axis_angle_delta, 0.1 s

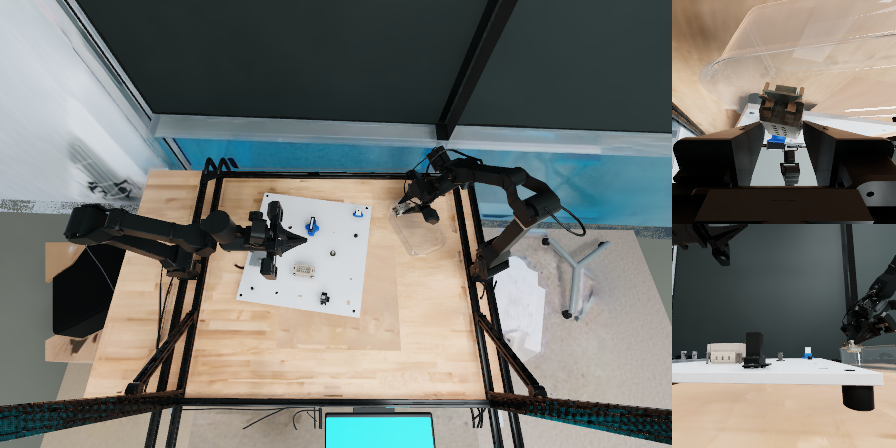R 239 -204 81, 71 20 -68, -26 97 1, 34. Camera 463 305 1038, 0 -42 -91, -100 -2 1

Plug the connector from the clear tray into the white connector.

position: 2.5 1.6 3.7; rotation: -0.41 -0.54 -0.73 1.1; gripper: 0.0
